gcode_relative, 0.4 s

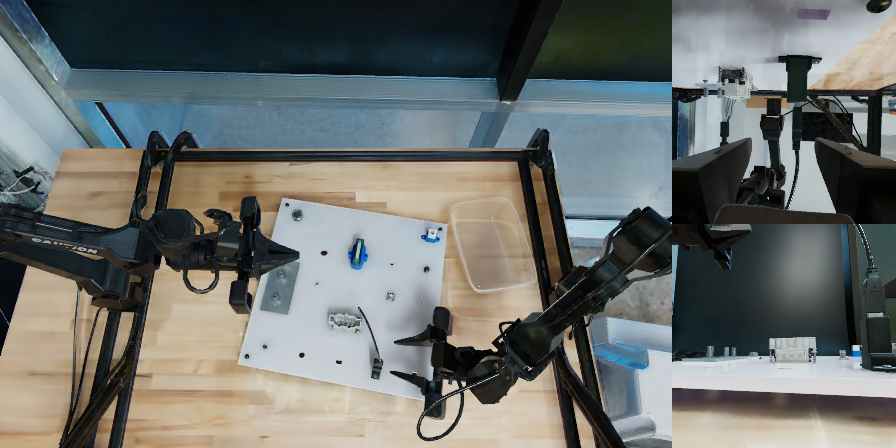R 359 127 107, 92 -17 -35, 18 98 -2, 50. Camera 461 294 1020, 1 -43 -90, -100 0 -1

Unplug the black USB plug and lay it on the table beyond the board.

G91 G1 X16.7 Y0.6 Z-8.9 A0.0 B0.1 C-0.6 S37.4
